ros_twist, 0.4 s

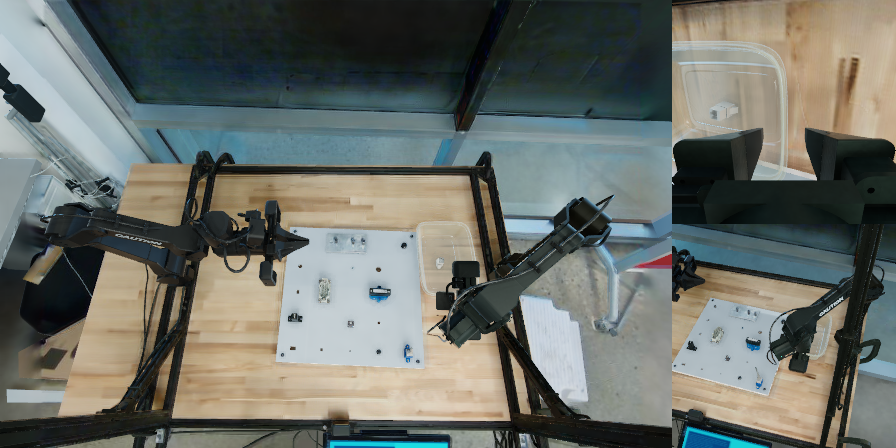R 155 68 87, 0 -35 -94, 0 94 -35, 37. Camera 470 306 1026, 0 -43 -91, -100 -2 0

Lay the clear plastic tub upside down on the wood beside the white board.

twist: {linear: {x: 0.003, y: -0.013, z: -0.042}, angular: {x: 0.01, y: -0.01, z: -0.01}}
gripper: {position: 0.026}
